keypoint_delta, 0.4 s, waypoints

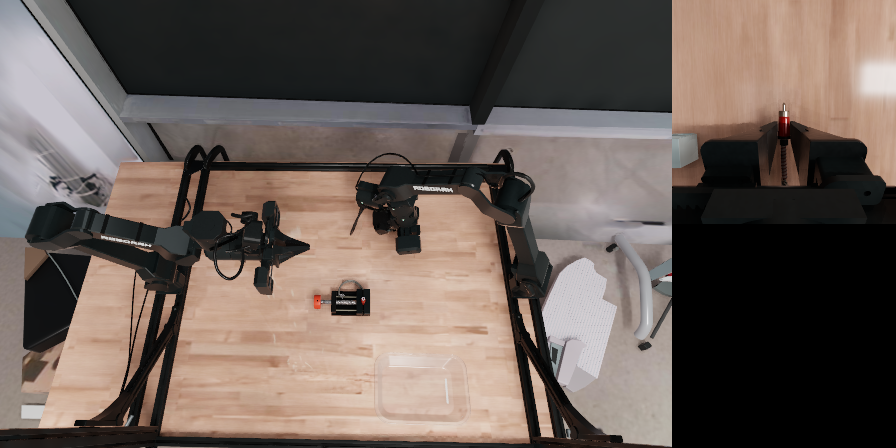R 199 1011 473, 33 94 -1, -3 0 -100, 11. Camera 1042, -1 90 44, 100 1 0

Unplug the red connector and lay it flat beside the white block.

R498517501500499489500499511
